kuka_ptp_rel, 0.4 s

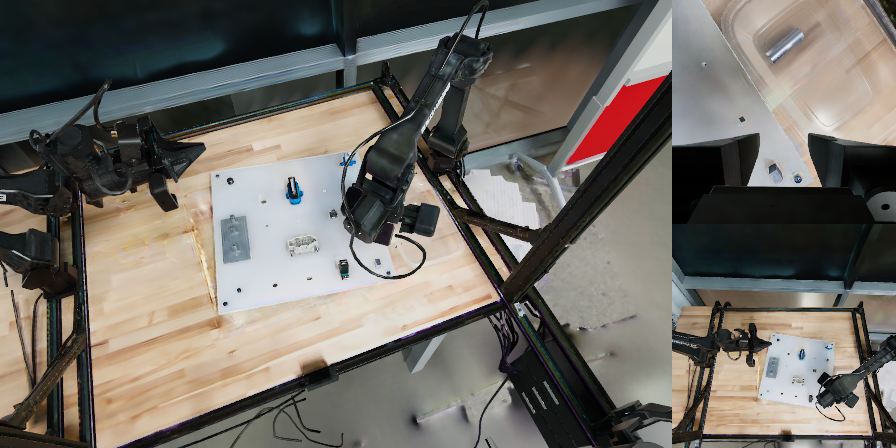R joints 35 102 76 -74 -2 -15, 224 161 109, -17 -7 -98, -76 64 8, 40. Camera 494 562 856, -19 -50 -84, -94 35 0

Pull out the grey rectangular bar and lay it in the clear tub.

PTP_REL {A1 1.61, A2 2.82, A3 3.44, A4 3.70, A5 1.32, A6 -14.12}
GRIP(40.3)
